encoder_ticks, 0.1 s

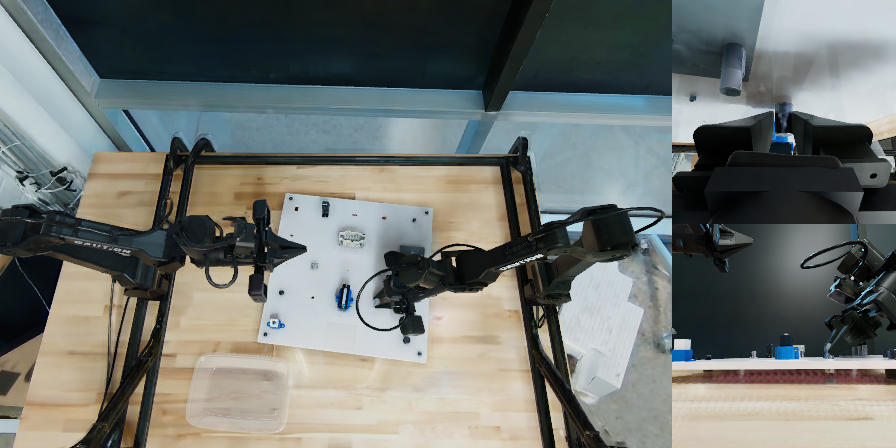R joints 2 93 34 15 -6 -5, 379 28 45, 71 12 -70, -16 99 0, 16. Camera 467 283 1053, 1 -41 -91, -100 0 -1
2068,3107,2429,2215,1984,1987,16

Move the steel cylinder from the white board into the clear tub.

2067,3066,2449,2158,1983,1989,0
